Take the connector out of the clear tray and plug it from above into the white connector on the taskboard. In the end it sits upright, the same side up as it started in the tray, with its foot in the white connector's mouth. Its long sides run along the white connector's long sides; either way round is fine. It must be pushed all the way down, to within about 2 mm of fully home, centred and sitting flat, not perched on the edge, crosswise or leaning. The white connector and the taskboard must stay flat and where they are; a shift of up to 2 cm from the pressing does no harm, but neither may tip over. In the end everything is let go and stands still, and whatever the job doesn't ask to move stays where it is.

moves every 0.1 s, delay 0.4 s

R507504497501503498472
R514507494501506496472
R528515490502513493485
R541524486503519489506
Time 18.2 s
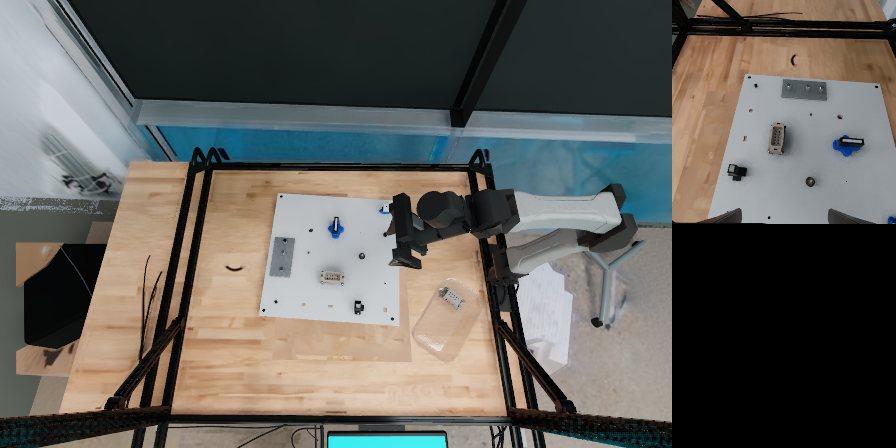C565 R533702328425566500499498600074

R553536487503523484500
R559545492504527480500
R560548497506530478500
R561547498507531478500
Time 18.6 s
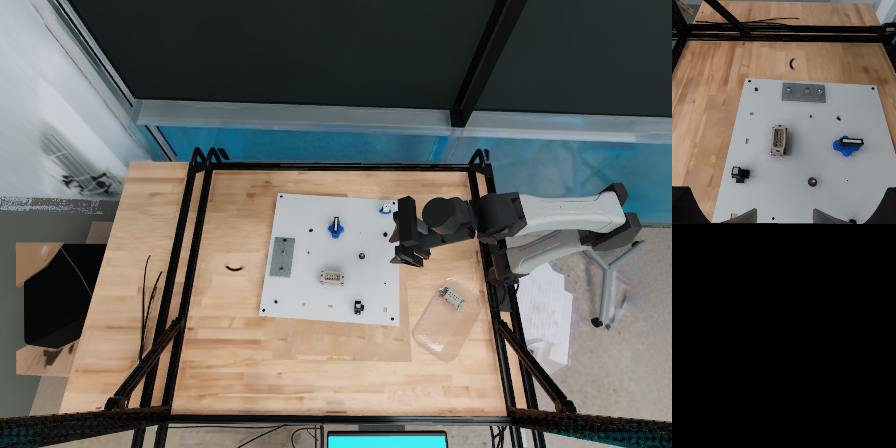C565 R536700323423564505504497600046

R562545499508531479500
R563546500509531478500
R565549500510530478500
R568549499511530478500
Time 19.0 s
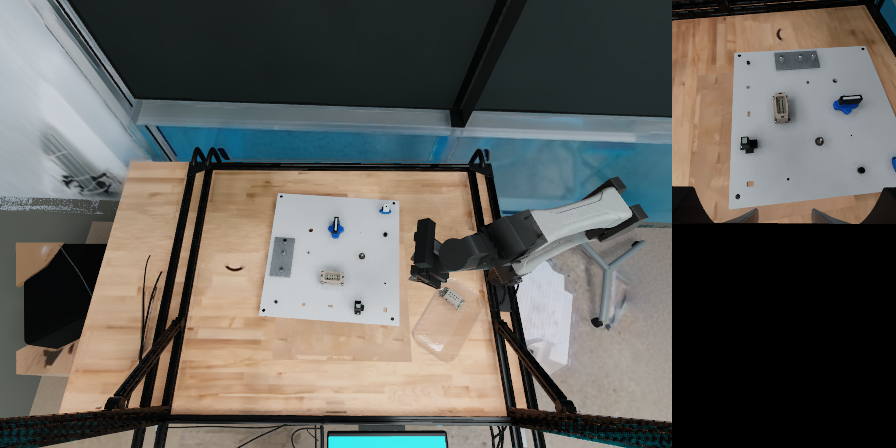C565 R552708314435574520525496597045

R567549499512527480500
R564547500512524482500
R554541504512519486500
R545535505510515489500
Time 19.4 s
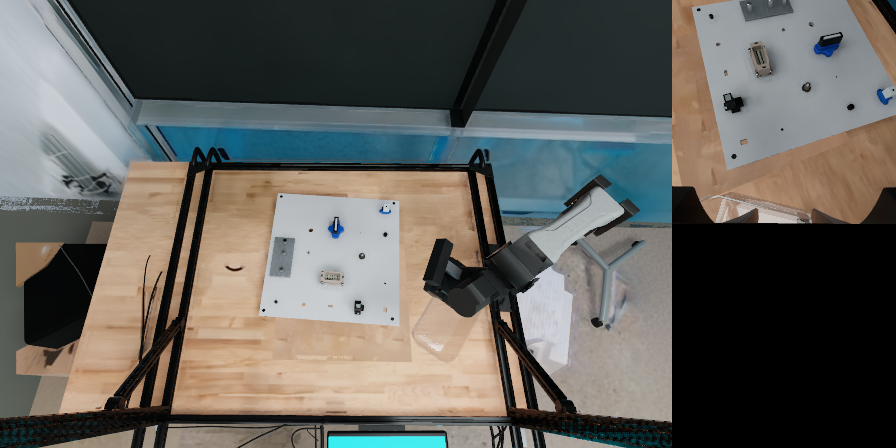C565 R565717308452581532542489590045

R534526506507511491500
R527521506506508492500
R521515508506506493500
R518512509507504493500
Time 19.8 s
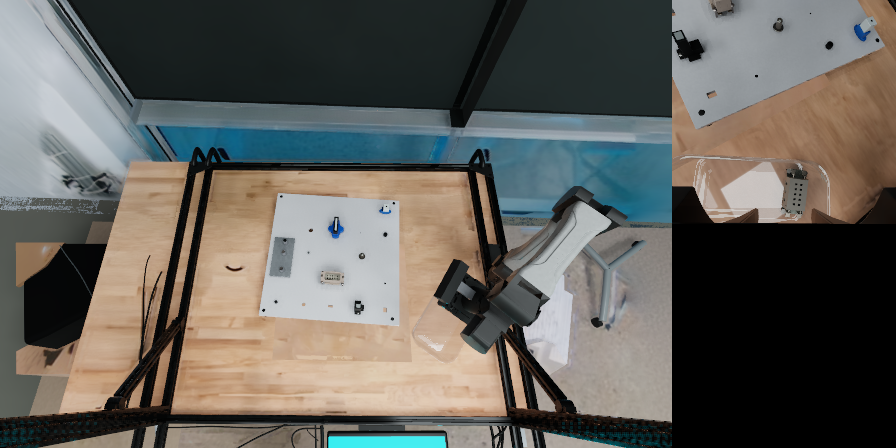C565 R579728303466583544553479582045

R516510511507503492500
R515510512507502492500
R515510512507501492500
R515510512507501492500
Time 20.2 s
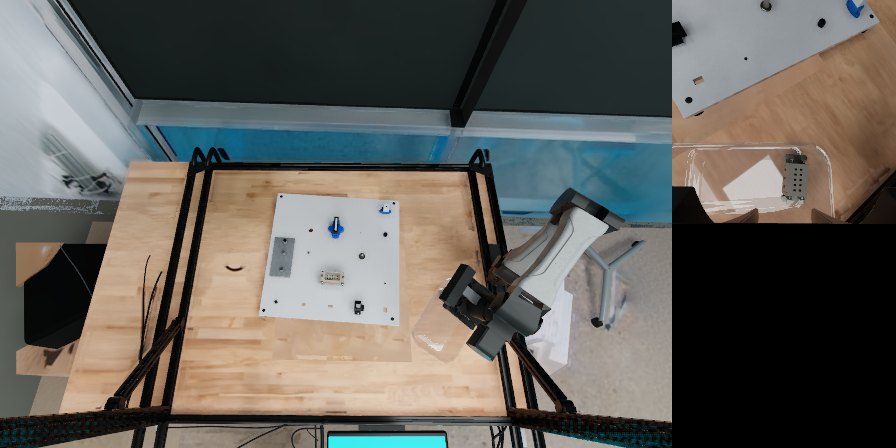C565 R582731302468584544558480579045

R513508511507501493500
R509504507504501495500
R504501503
hold
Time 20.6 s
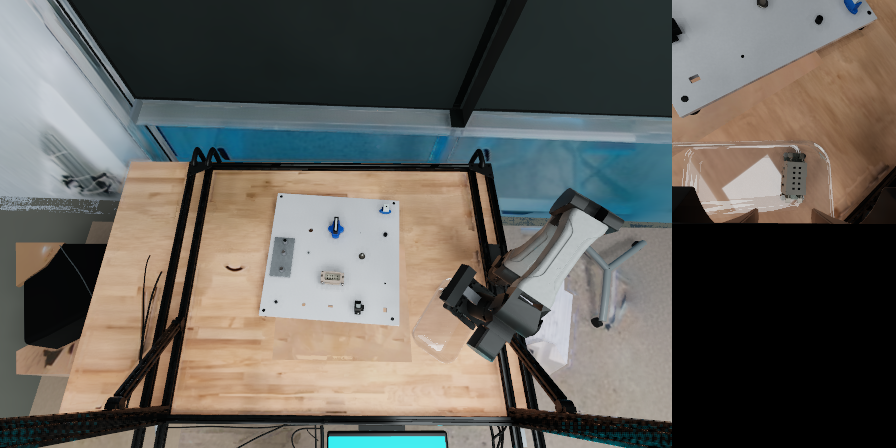C565 R584732303471584547558476578045

hold
hold
hold
R498506502500501501500
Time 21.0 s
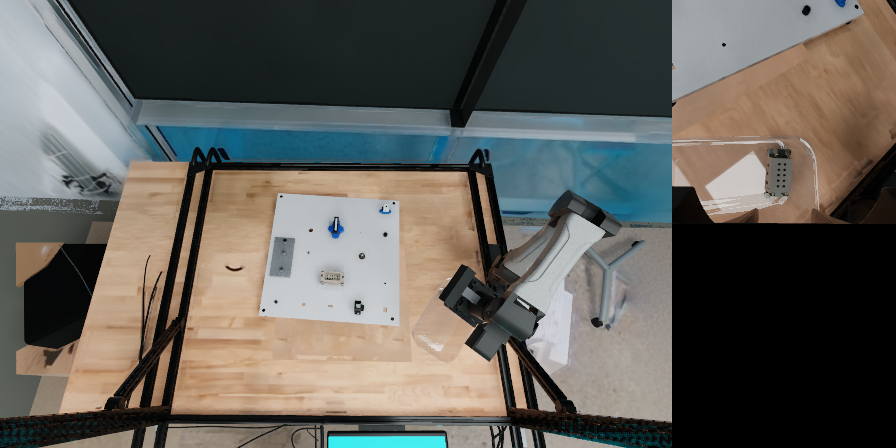C565 R586733305476583550557470577045

R497513504
R495519506500503501500
R490522503498504503500
R486523501496504504500
R485523500496504505500
R485520498496502505500
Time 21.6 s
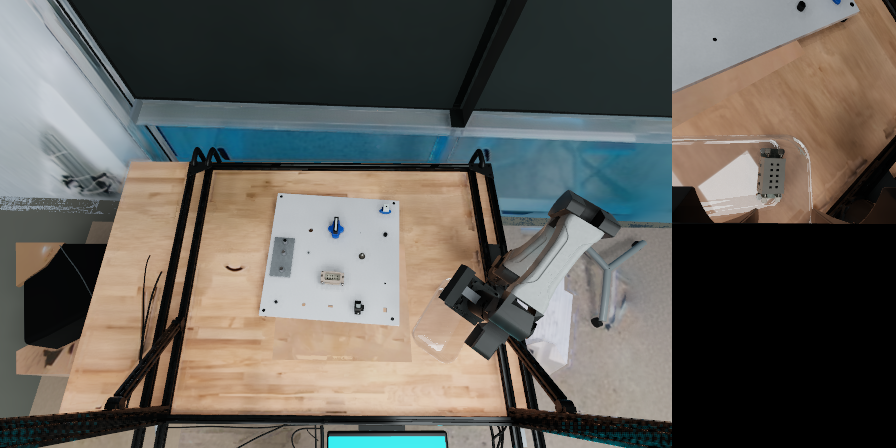C565 R588736308478582553557466575045

R486518497496500505500
R488515496496499505500
R490514498497498504500
R490513497497498504500
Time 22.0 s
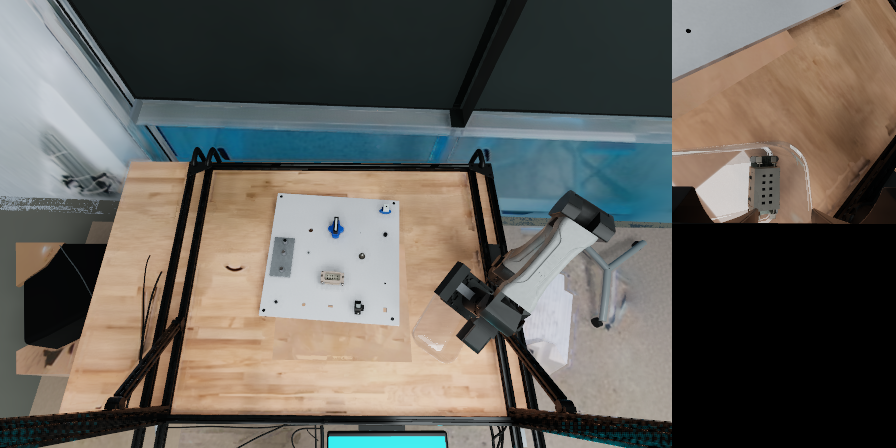C565 R588743311482582554561466572045

R489513496496499505500
R487514494495499506500
R487517494495499506500
R487520493496499506500
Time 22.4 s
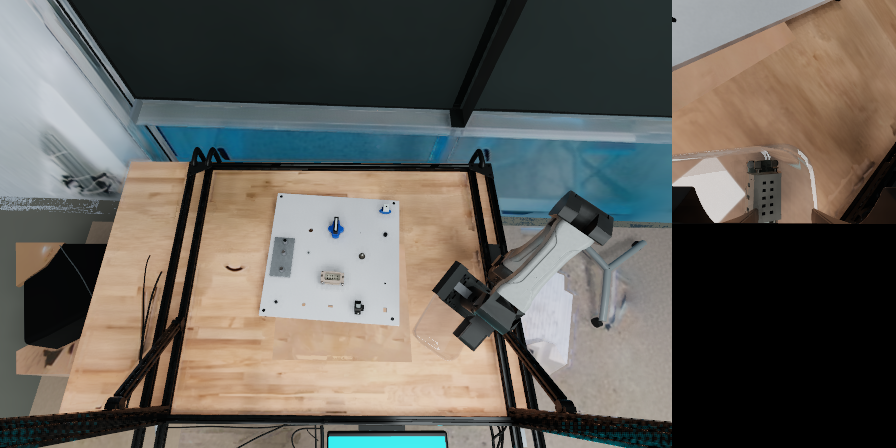C565 R589745313483582555560464571045

R487523493496500506500
R486523492496500506500
R485525491495500506500
R485528491495500506500
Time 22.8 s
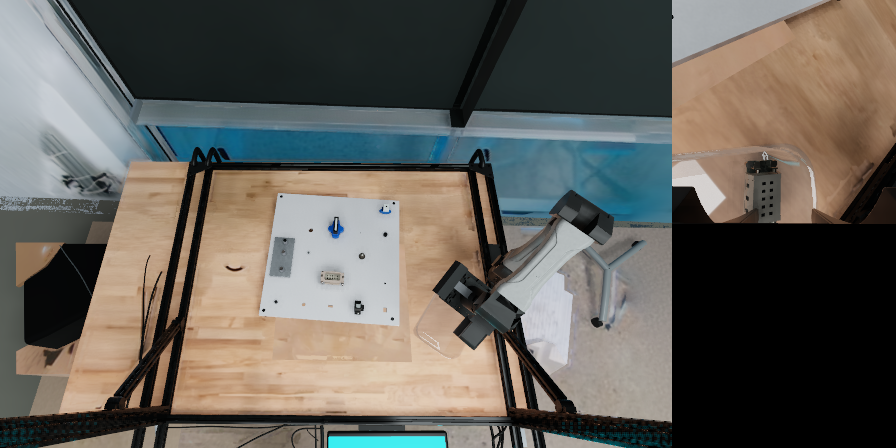C565 R589746313482582555560465572045

R484527491495500506500
R484527491495500506500
R484526490495500507500
R484526490494500507500
R484526490494500507500
R484526489494501507500
R484526489494501507500
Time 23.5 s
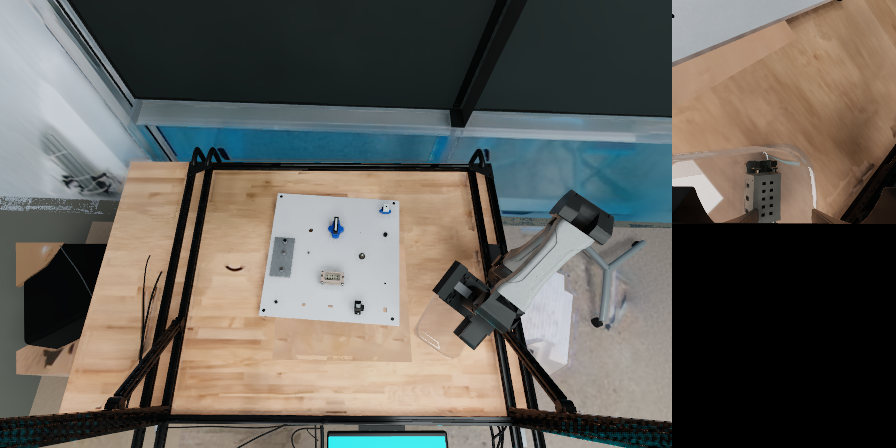C565 R589746313482582555559464572045

R484526489494501507500
R484526489494501507500
R484526489494501507500
R484526489494501507500
R484526489494501507500
R484526489494501507500
R500500500500500500500
hold
R501497502
hold
R498498500
R497495498499501501500
R495493495
R493490493498501502500
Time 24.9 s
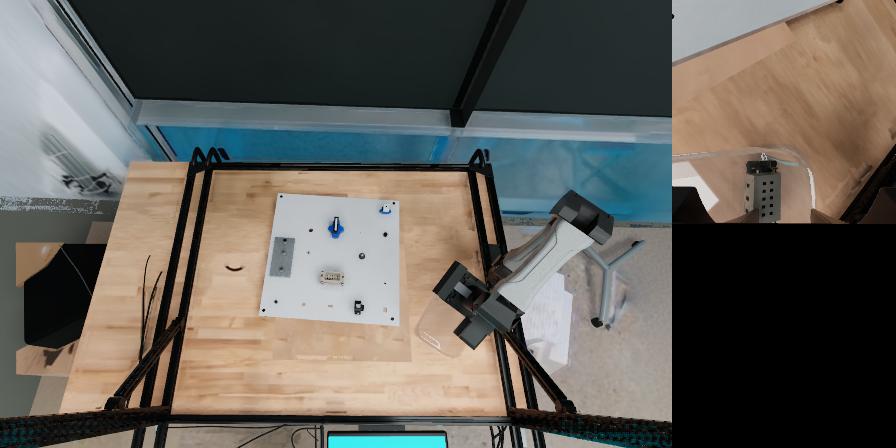C565 R589745313482581555559464572044

R489488490497502504500
R486488488496502505500
R486492488496502505500
R486495488496502504500
R487496490496501504500
R487499490496501504500
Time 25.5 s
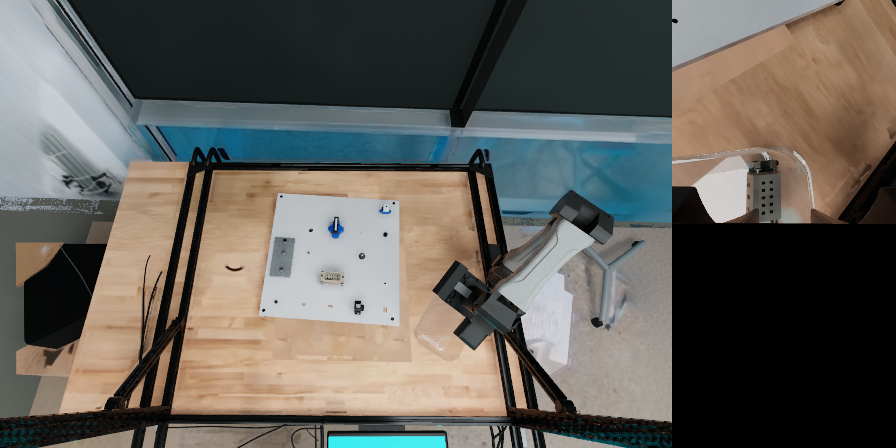C565 R588744312481582555560465572044

R487502490496501504500
R487502490496501504500
R488504492496501504500
R488505493495501505500
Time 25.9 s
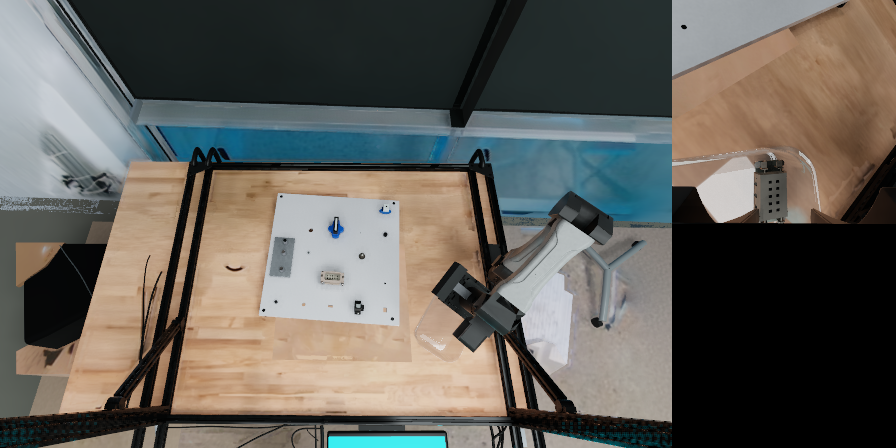C565 R588744311481582555560465572044

R489505494496501505500
R490504494496500504500
R491502494496500504500
R491502494496500504500
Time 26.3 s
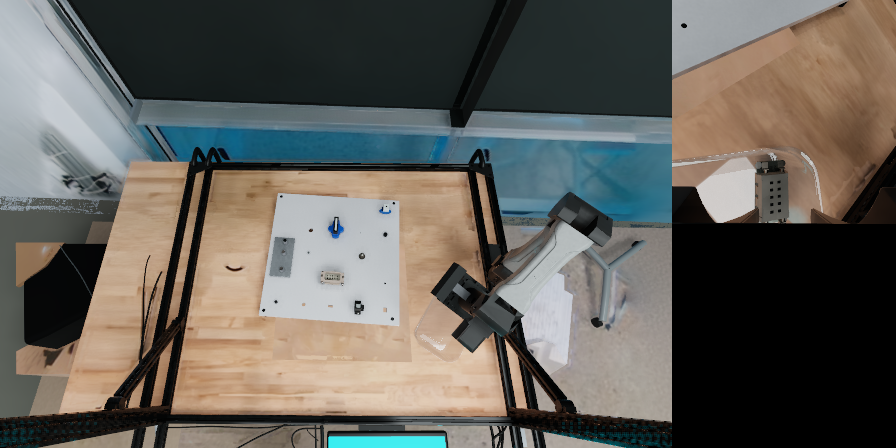C565 R587744311481582555560465572044

R491502495497500504500
R491502495497500503500
R492501496497500503500
R494500497
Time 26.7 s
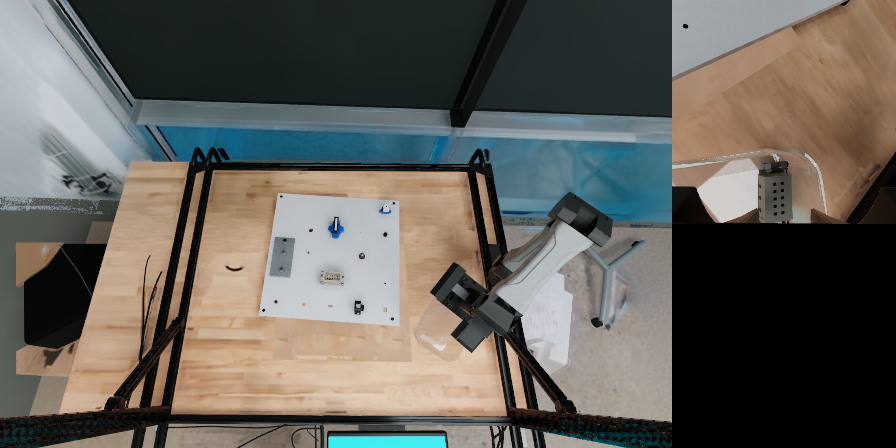C565 R587745311481582554561466572044

R496499498
R498499499
hold
R499498501
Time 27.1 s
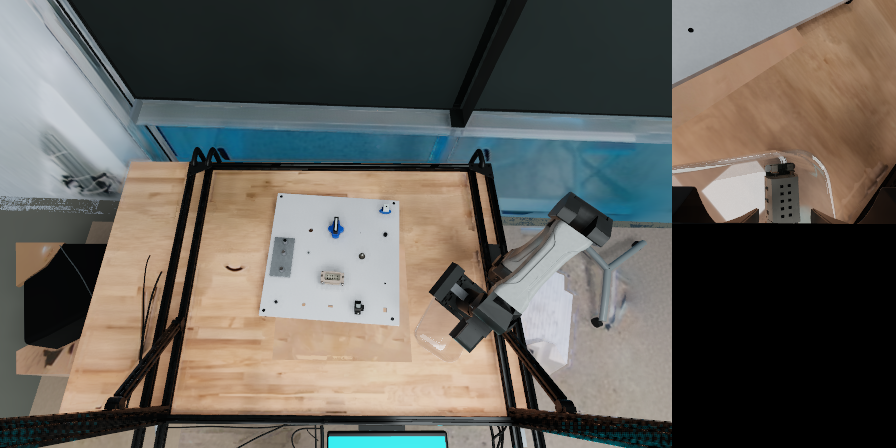C565 R585746310480583552562470572044

R500498501
hold
hold
hold
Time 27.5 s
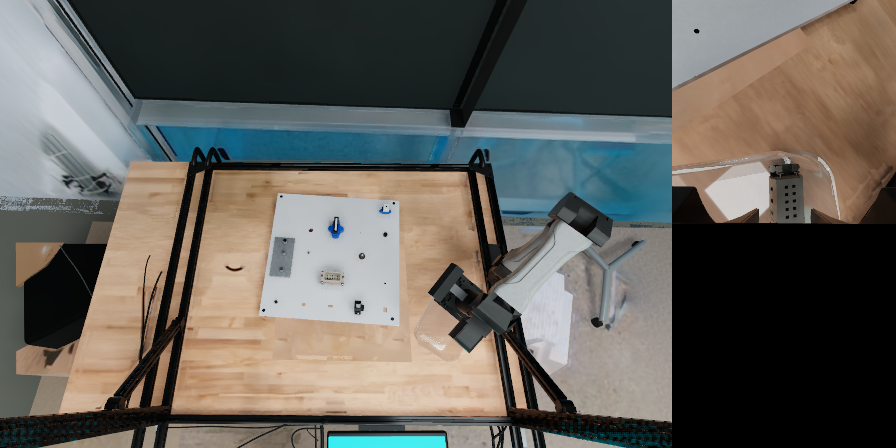C565 R585746309479583552562470573044

hold
hold
hold
hold
R501502503501498500500
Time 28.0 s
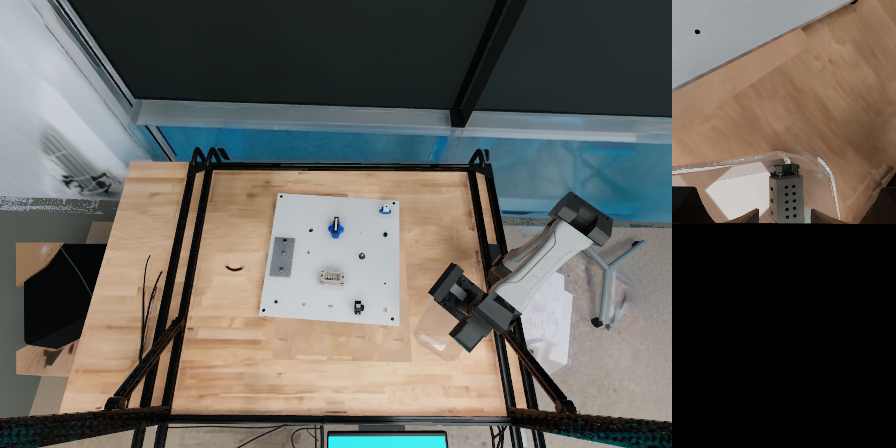C565 R585746309479583551562471573044

R503504505501497500500
R504507506501497500500
R504510506
R501512504
R499512502
R498512500
R498512499
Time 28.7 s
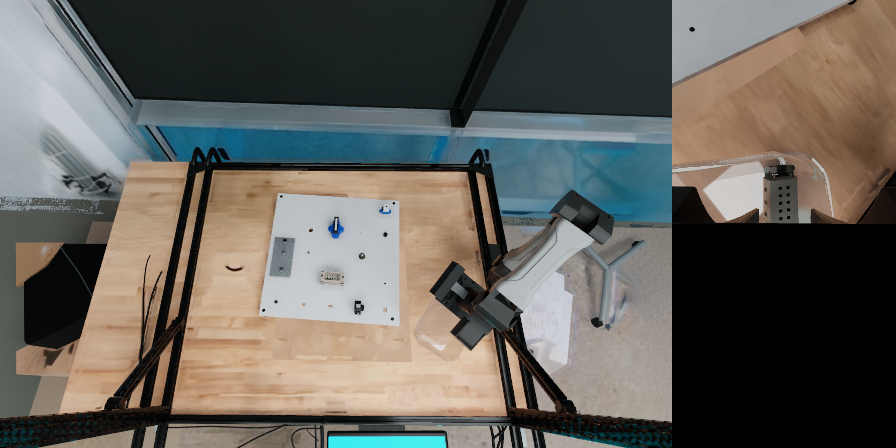C565 R586746311479583552560469574044

R498511500
R499511501
R500512501
R500511501
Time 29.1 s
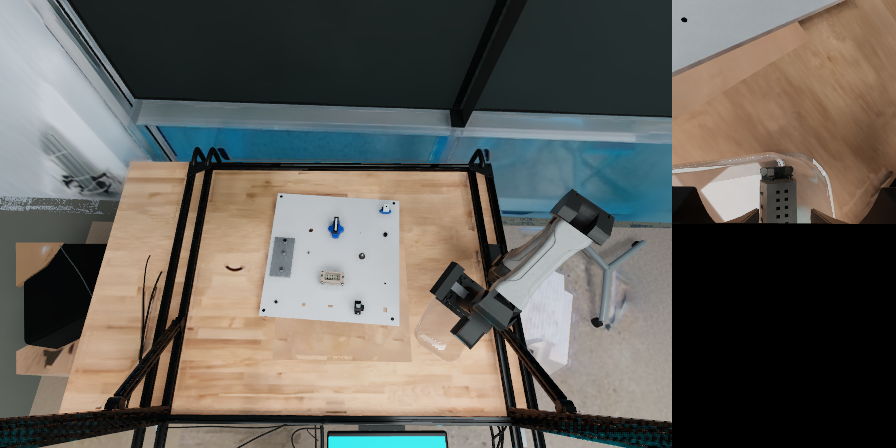C565 R586750312478583551560470574044

R500508501
R500506501
R500506501
R500506502
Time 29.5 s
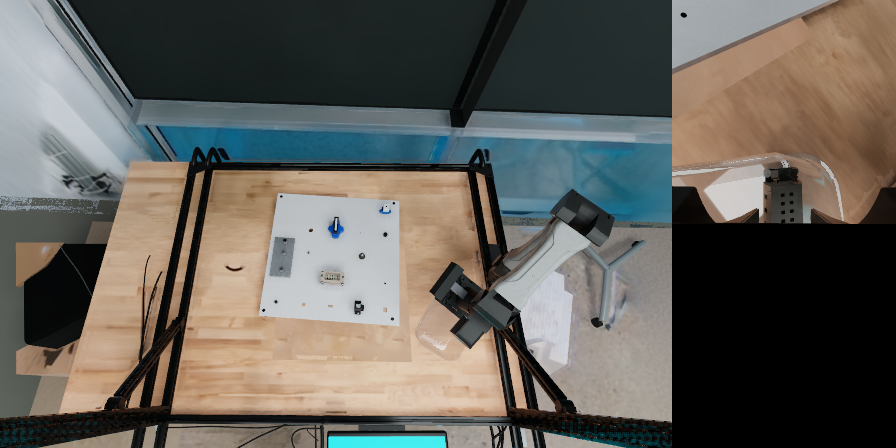C565 R586751312477583551560471575044

R500506502
R501505502
R500503501
R501502501
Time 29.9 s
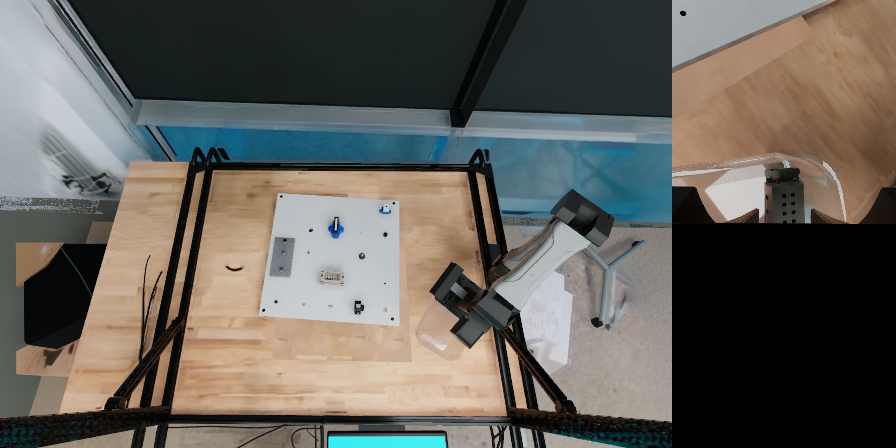C565 R586752312477583550560472575044

R501501501
hold
hold
hold
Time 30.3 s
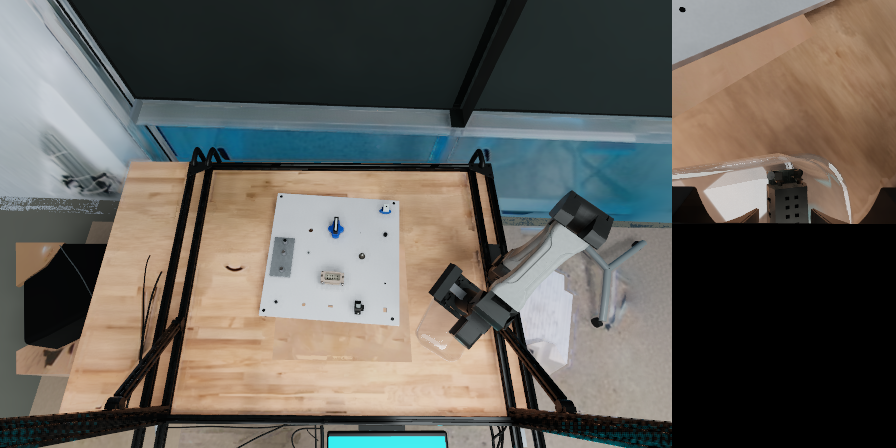C565 R586753312477583551560471575044

R501500501500500500460
R500500501500500500460
R500499500500500500468
R500499500500500500469
R500499500500500500469
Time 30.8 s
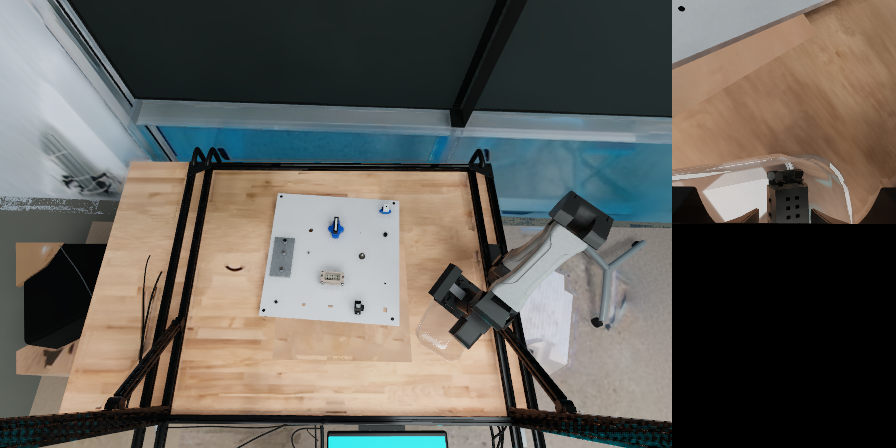C565 R586753312477583551560470575032

R500499500500500500469
R500493499498500502490
R500487497497500504490
R499471495494500510490
R499456493491500514490
R498440490488501519490
R496430488487502522490
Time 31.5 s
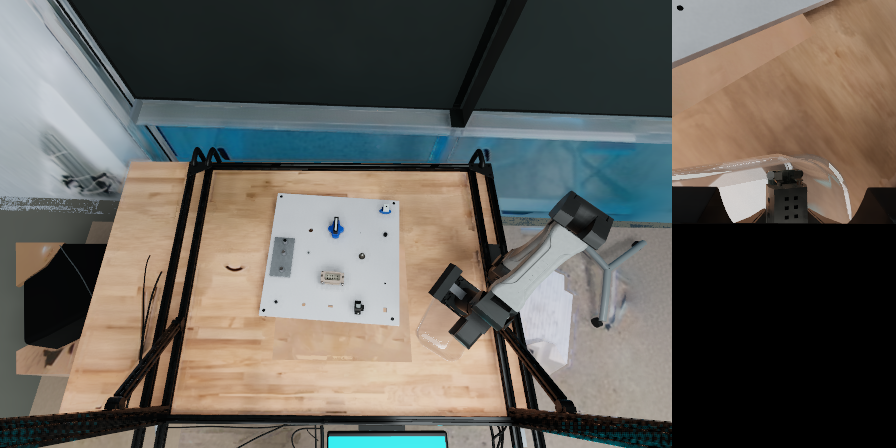C565 R586753312477583551560471575032

R485430494489500520490
R475434502492498516490
R457454513500493506490
R443471519507487498490
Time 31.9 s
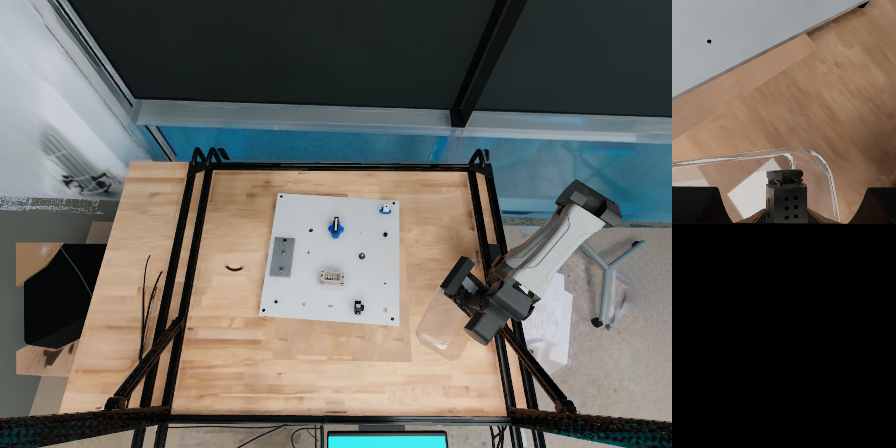C565 R585737307459583538561494579032

R432486518511481492490
R425492509510475489490
R420493503507472489490
R418490503505472491490
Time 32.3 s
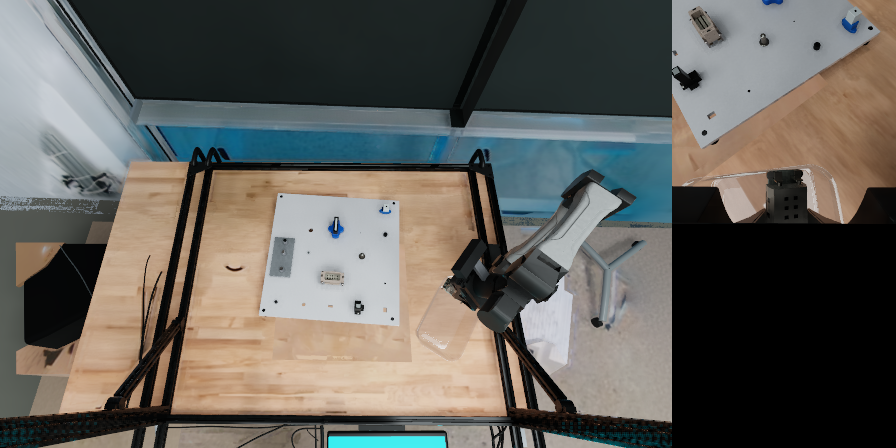C565 R575724313455581538563499578032

R417489504505472491490
R418490506506473491490
R420493508507474491490
R422496510507476490490
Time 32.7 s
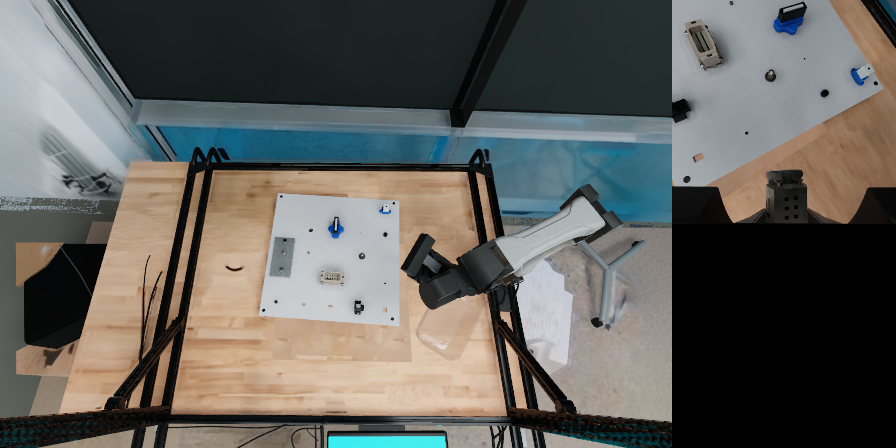C565 R554725320463583542547477585032

R428501511506479492490
R434506511505482493490
R450510509503487494490
R458512507501490496490
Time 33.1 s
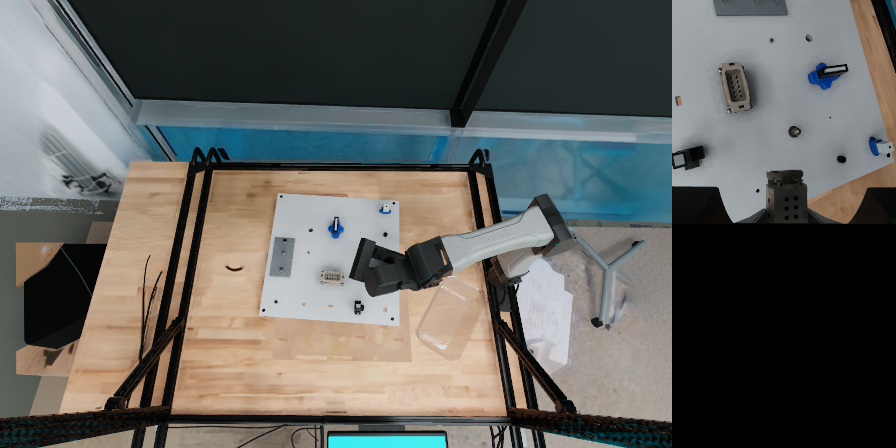C565 R529725325465584542524465591032

R473509503499493498490
R481505500498495499490
R487499497497497501490
R488496495497498503490
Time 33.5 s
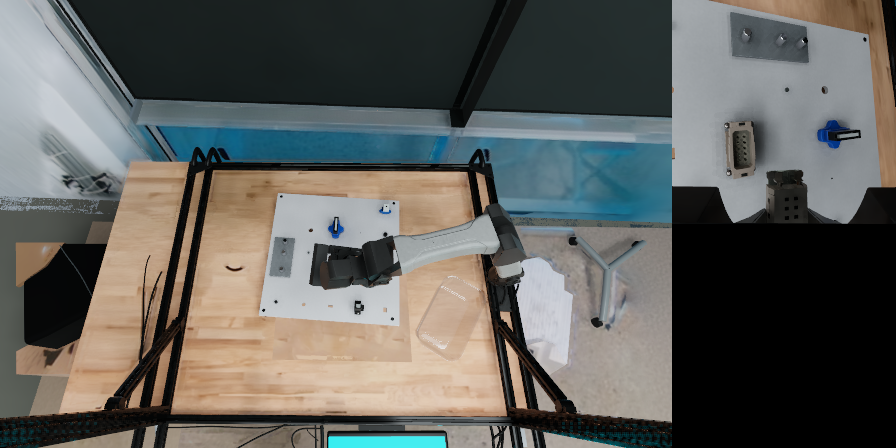C565 R510729329466584543510458590032

R491496495497498502490
R492496495497499502490
R492497495497499502490
R492497495497499502490
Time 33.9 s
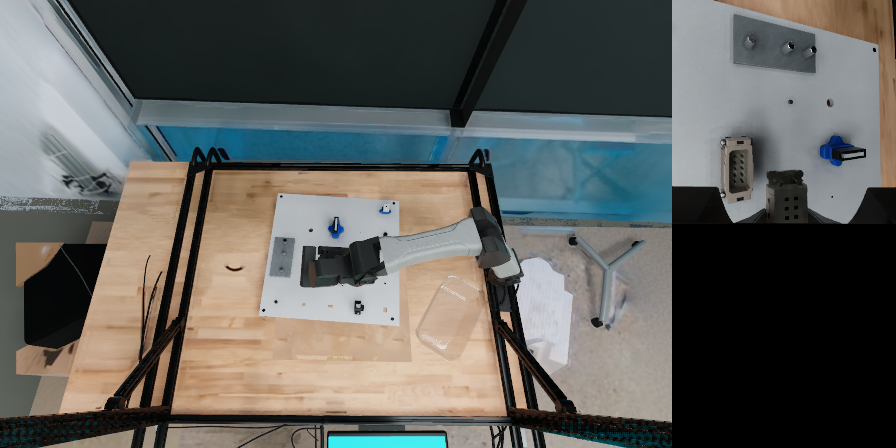C565 R507732331467584542506457590032

R495498496497499501490
R497500497
R499501498
hold
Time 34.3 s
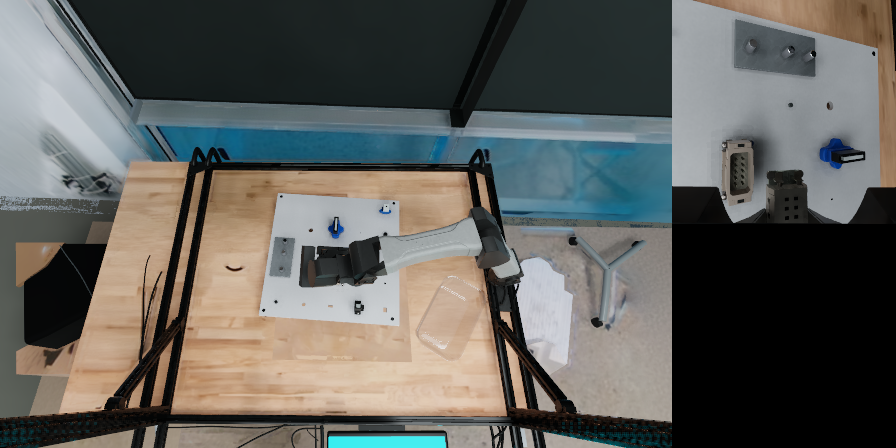C565 R506731330466584542506458590032

hold
hold
hold
hold
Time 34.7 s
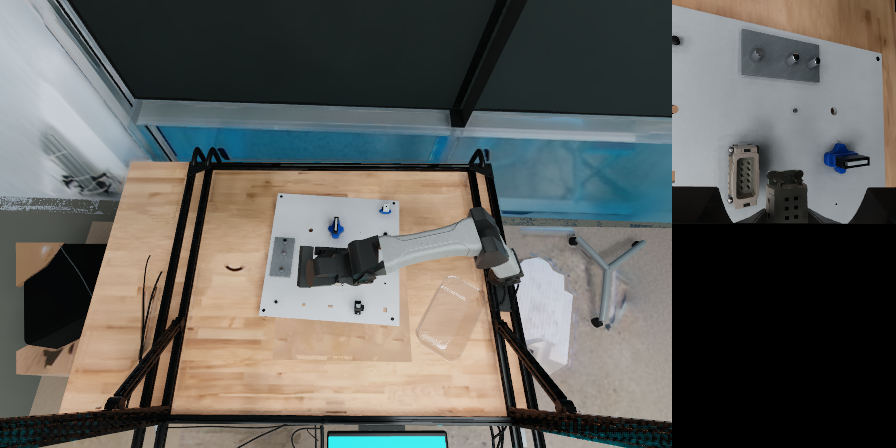C565 R505731329465585539506460591032

hold
R499500496
R497501491
R495506486499499499490
R496511483
R499515484
R500516485
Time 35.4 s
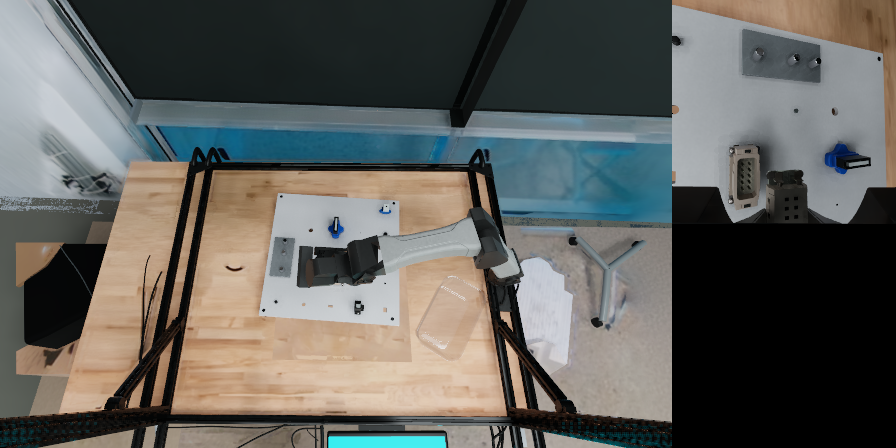C565 R504731329465585539506460591032

R500514487
R499513490
R499513490
R498513490
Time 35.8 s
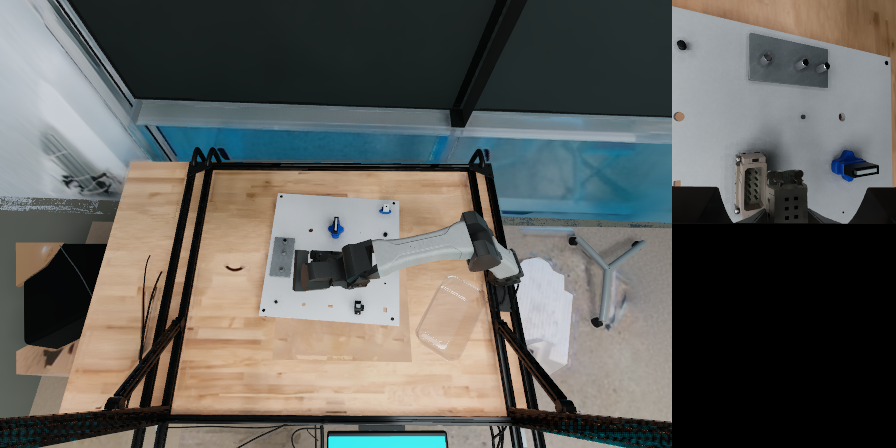C565 R503734327466585539504460591032

R499512490
R499510490
R499509490
R499509491
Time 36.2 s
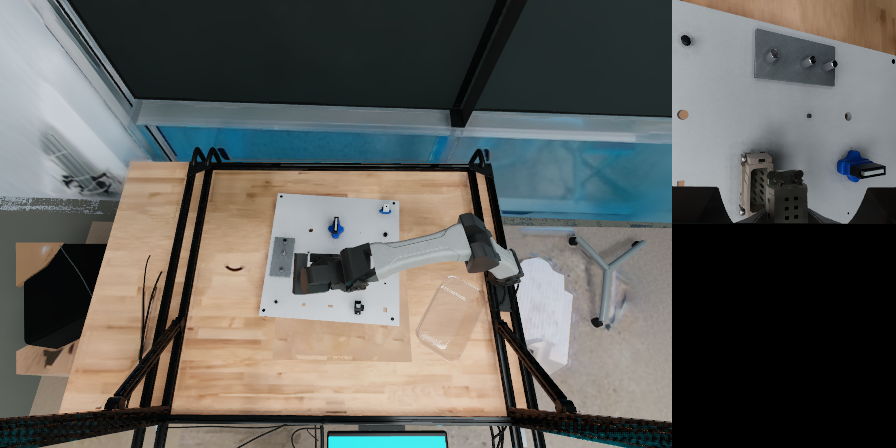C565 R503735327466586539504460591032

R499509491
R500509493
R500506495
R500503499
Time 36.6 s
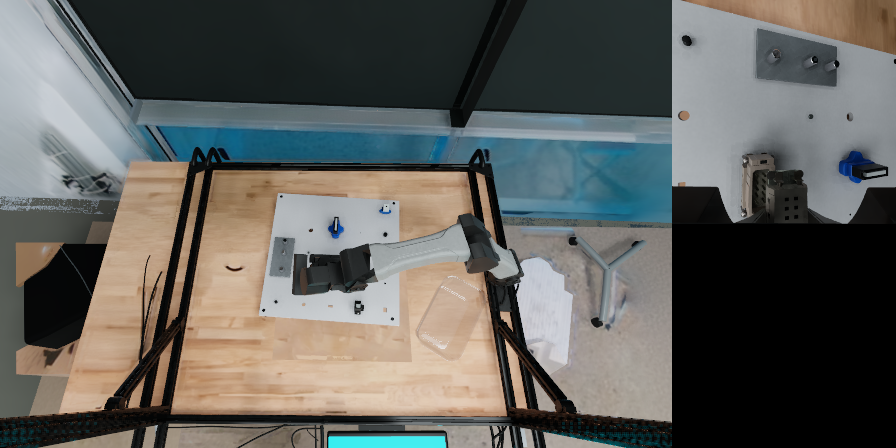C565 R502736326466586539504460592032

hold
hold
R500498501
R501498501
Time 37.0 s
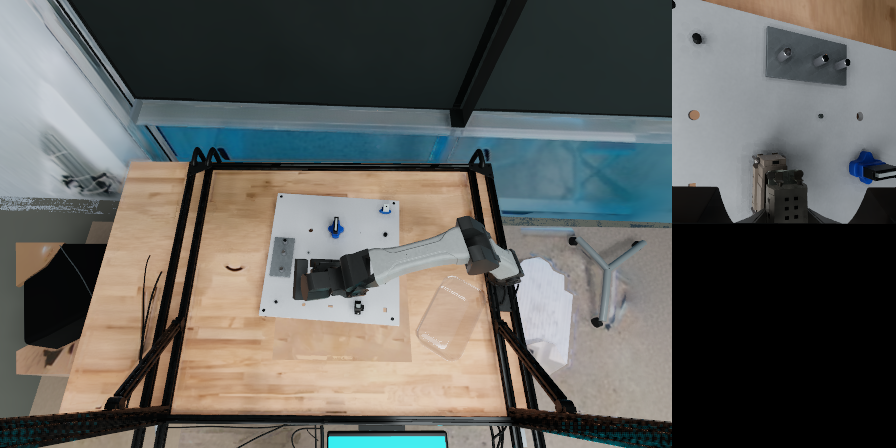C565 R502738324466586538505461592032

R501498501
R501498501
R501498501
R501498501
R501498501
R500499499500499499490
R500499497501498498490
R500500497
R499502497
R499502494
R497502492
R496503491
R496503493
R496503495
R494503495
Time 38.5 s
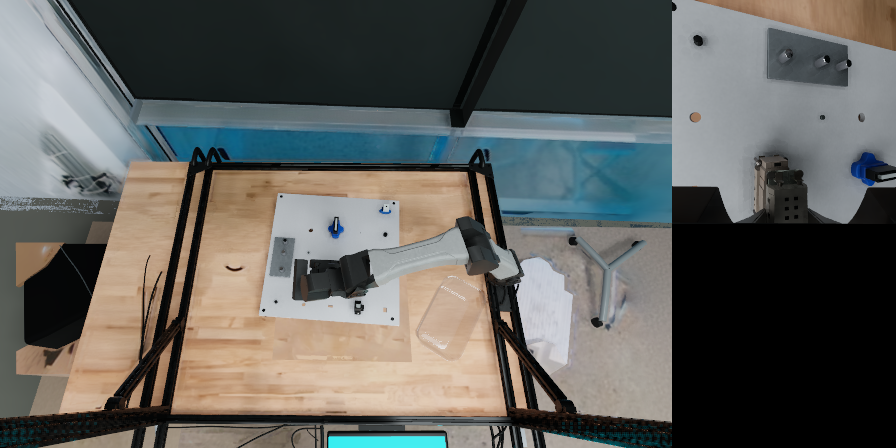C565 R502738323465586538505461592032

R494503496497498502490
R495505496494498505490
R496506498491498508490
R498506499489499510490
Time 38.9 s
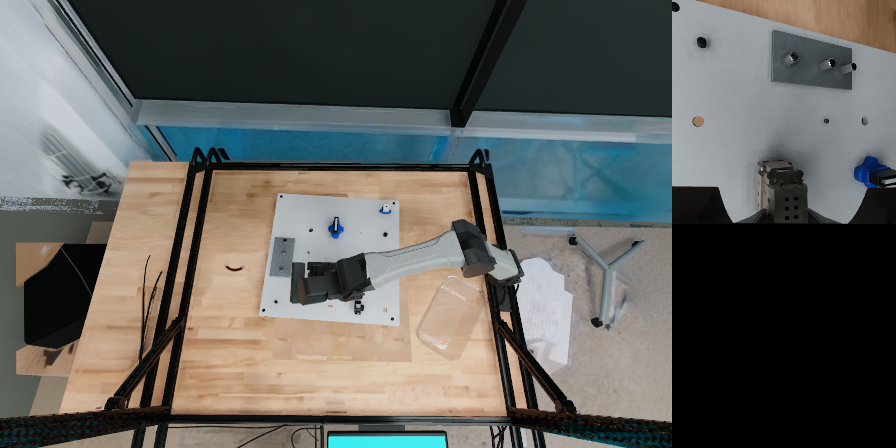C565 R501739323467586539504459591031

R499505498487498510490
R500505499487498509490
R500505500489498505490
R500504500493498502490
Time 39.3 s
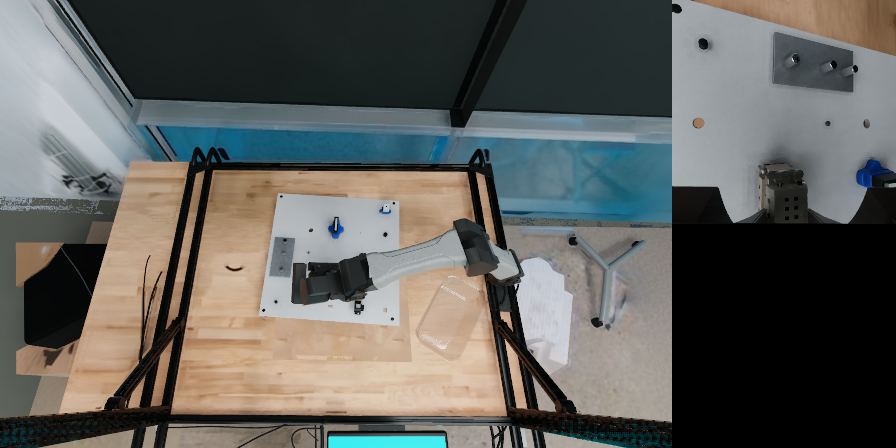C565 R501741323461584538505461592031

R501504500495498500490
R501503500496498500490
R501503500496498500490
R501503500497498499490
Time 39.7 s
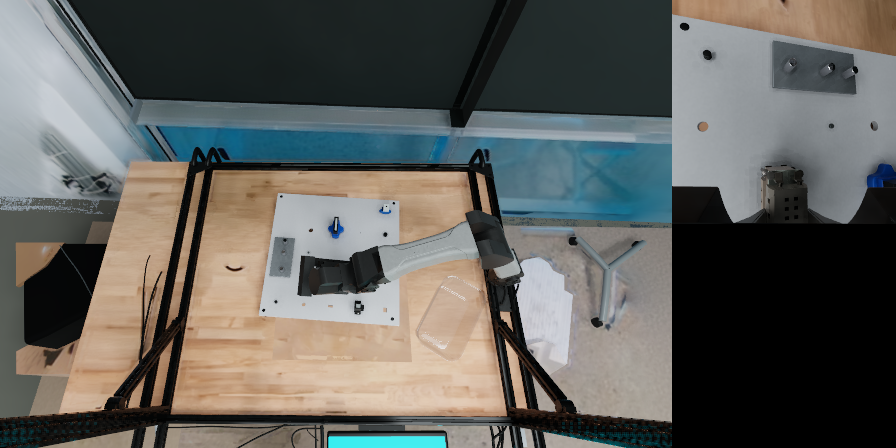C565 R501742323455584531507469595031

R501503500497499499490
R501503500497499499490
R501503500
R501503500
